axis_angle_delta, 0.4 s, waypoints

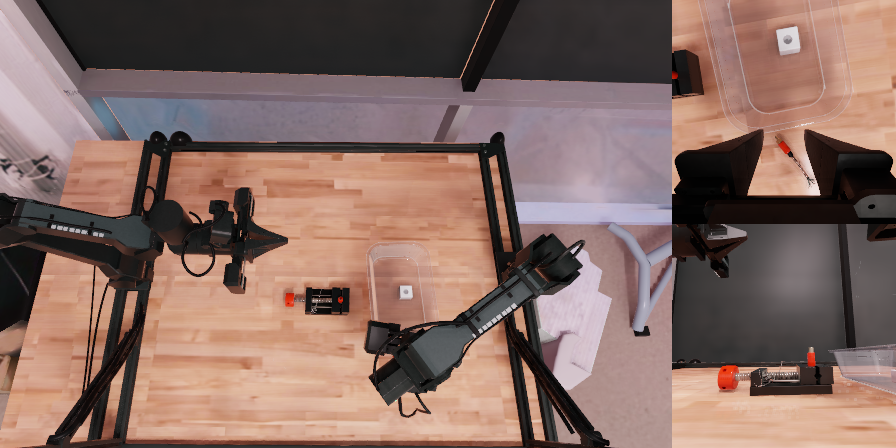R 287 145 93, -1 -32 -95, -99 15 -4, 40. Camera 478 299 1037, -4 -40 -92, -100 1 4

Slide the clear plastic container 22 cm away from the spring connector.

position: -0.8 -4.5 0.2; rotation: 0.18 -0.17 -0.97 26.8; gripper: 4.1
